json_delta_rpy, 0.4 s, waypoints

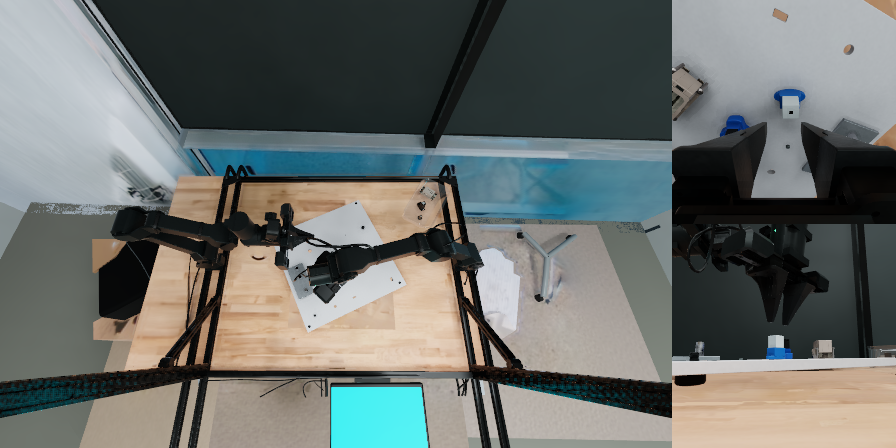R 464 84 96, 13 -11 -99, 65 76 1, 30. Camera 459 307 1025, 1 -42 -91, -100 -2 -1

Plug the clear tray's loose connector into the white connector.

{"arm": {"position": {"x": -110.6, "y": -121.7, "z": 2.7}, "rotation": {"roll": 3.6, "pitch": 5.5, "yaw": 1.9}, "grip": 0.39}}
